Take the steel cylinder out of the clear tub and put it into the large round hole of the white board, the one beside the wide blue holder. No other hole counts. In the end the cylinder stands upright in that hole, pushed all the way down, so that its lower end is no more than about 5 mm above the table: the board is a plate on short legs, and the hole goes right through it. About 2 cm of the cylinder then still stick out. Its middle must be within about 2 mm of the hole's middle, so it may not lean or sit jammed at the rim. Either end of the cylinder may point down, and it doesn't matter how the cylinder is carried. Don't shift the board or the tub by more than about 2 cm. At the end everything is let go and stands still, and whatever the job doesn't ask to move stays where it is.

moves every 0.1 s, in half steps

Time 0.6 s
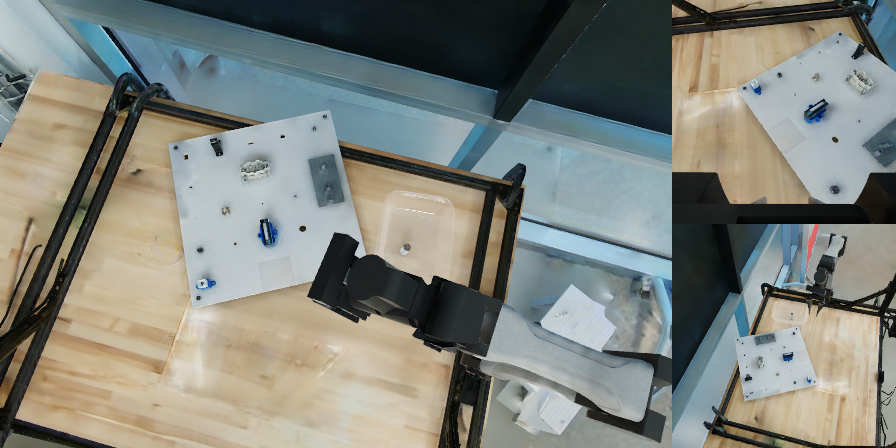C576 R501682270432568527539503592037

R588568527480524474500
R586566525480524474500
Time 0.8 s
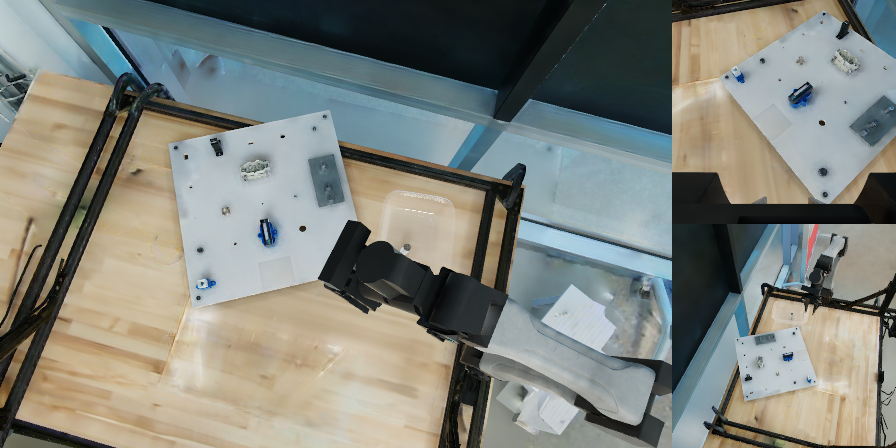C576 R507686274437572529546504589037

R586566523480524474500
R584566523480522474500
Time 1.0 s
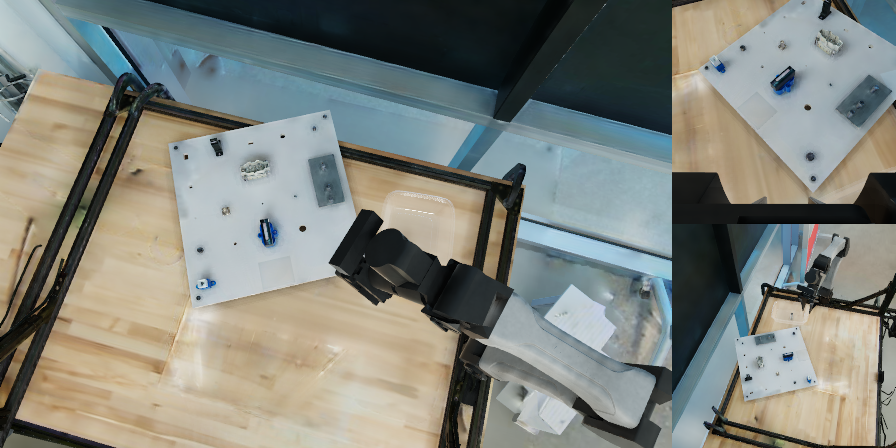C576 R513689278443576531553505585037

R584566523482522476500
R584568521482520476500
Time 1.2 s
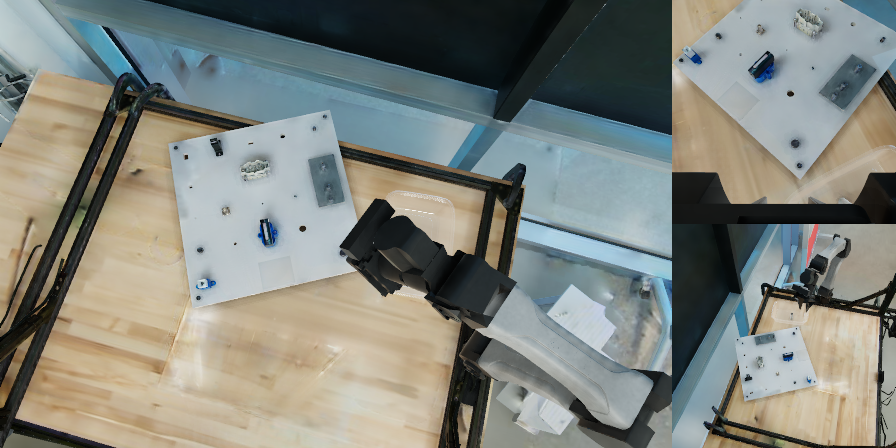C576 R518693281449579533560505580037

R582568519482520476500
R578566519482520476500
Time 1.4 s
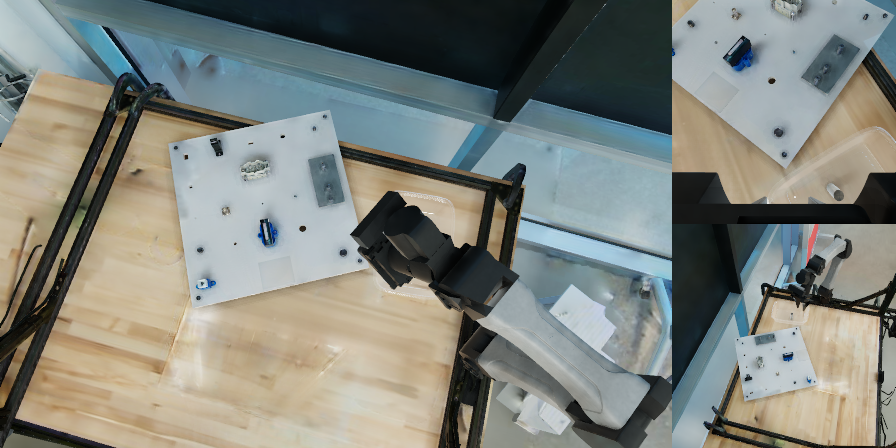C576 R524697284455582534565505576037

R574568519482518478500
R566570515482516478500
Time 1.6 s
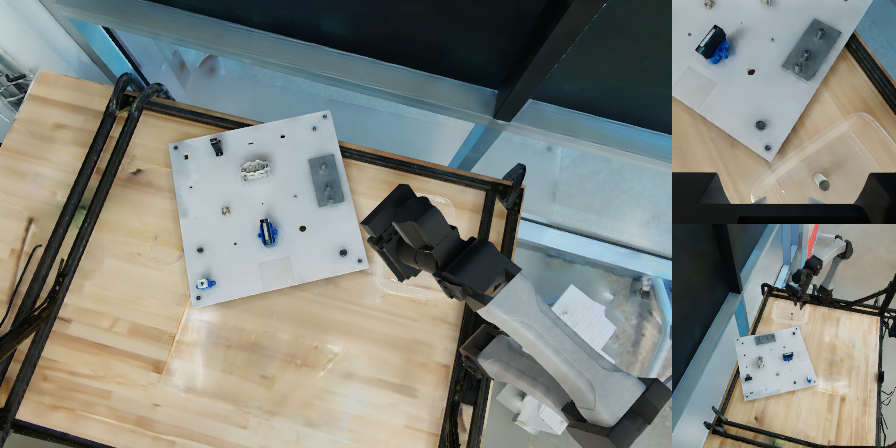C576 R530700287460585535570504571037

R558566509482514480500
R548556506486510482500
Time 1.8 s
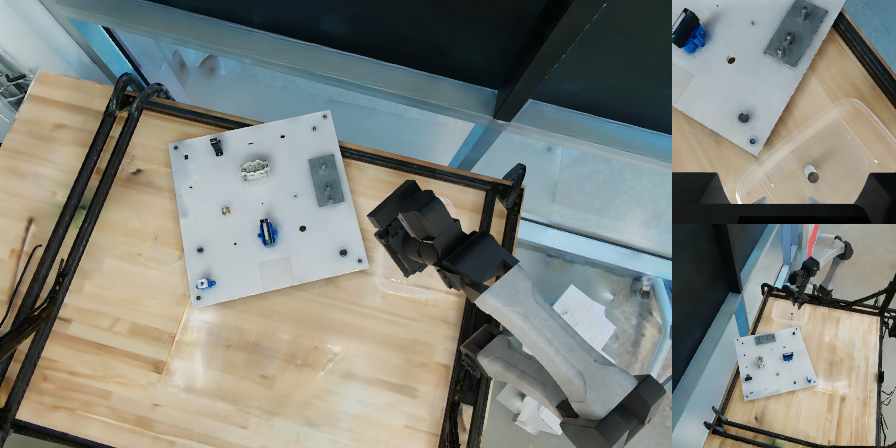C576 R533704289465588533574504568037

R538544504488508486500
R532540502490506488500
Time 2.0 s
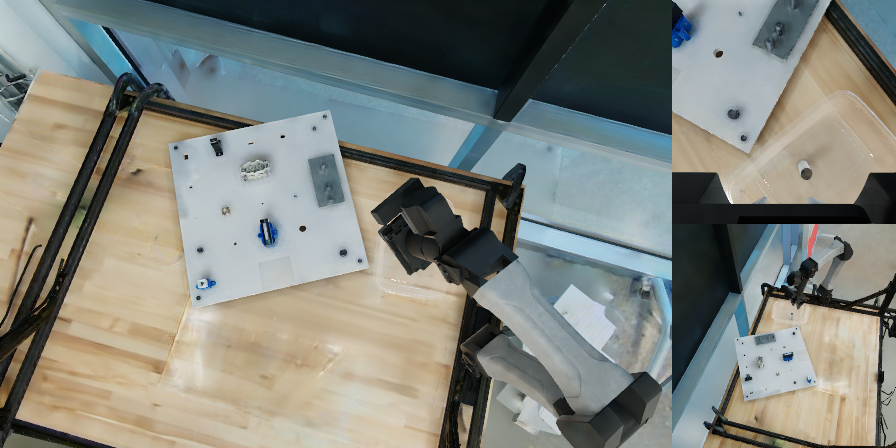C576 R536706290468589532575503566037

R528538502490506490500
R526538500492506490500
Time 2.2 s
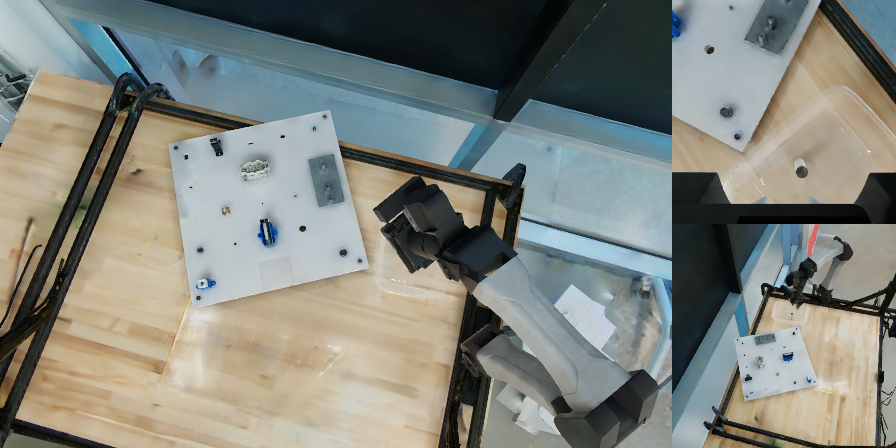C576 R537707290469590532576503565037

R524536500492504490500
R520534500494504490500
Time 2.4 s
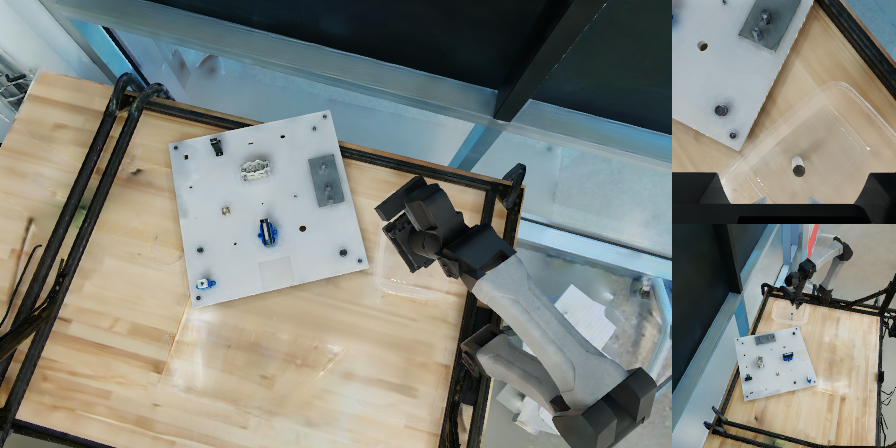C576 R538709291471590531577503563037

R522532502494504490500
R522532502494506490500
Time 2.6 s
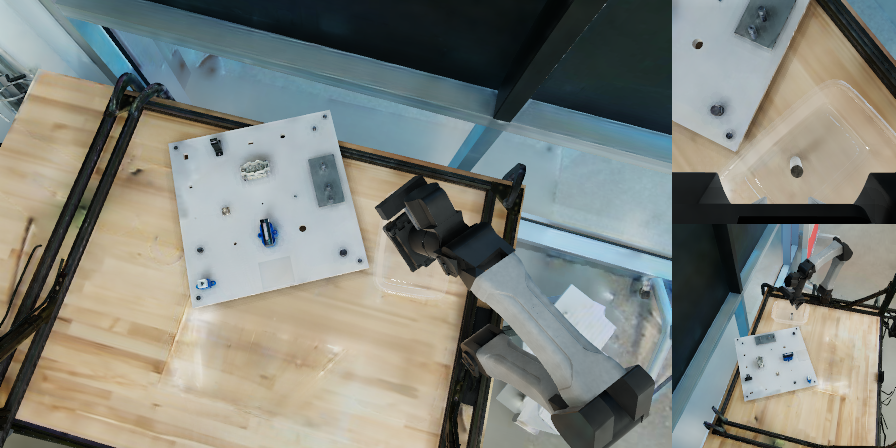C576 R539710291472591531578503563037

R522528502494504492500
R518524500494502492500
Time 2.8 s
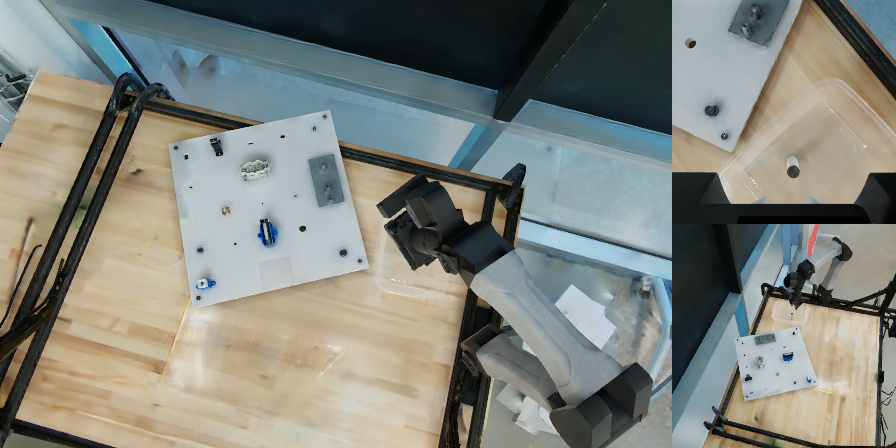C576 R539711292473591531579503562037

R514522496496502494500
R512520494496500494500
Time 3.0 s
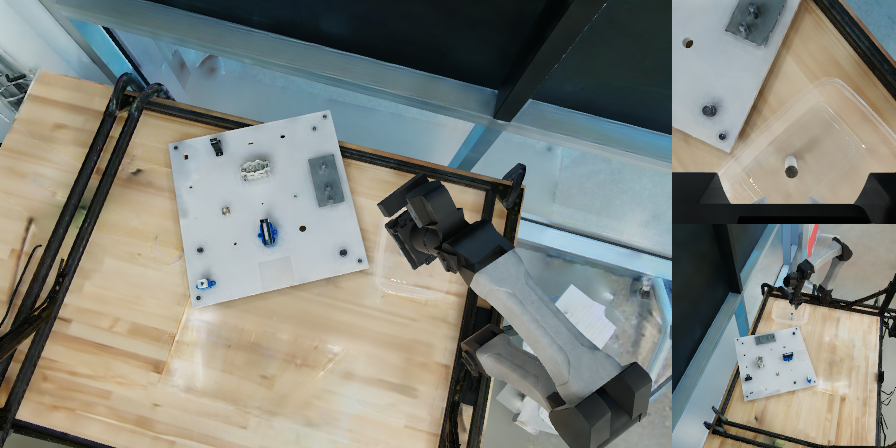C576 R540711292473591531579503562037

R512520494496500494500
R512518494496500494500
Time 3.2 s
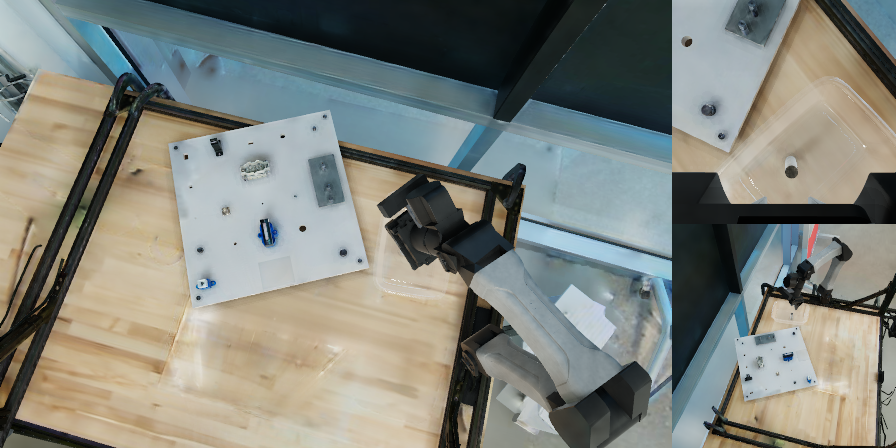C576 R540712292473591531579502562037

R510516494496500494500
R508510496
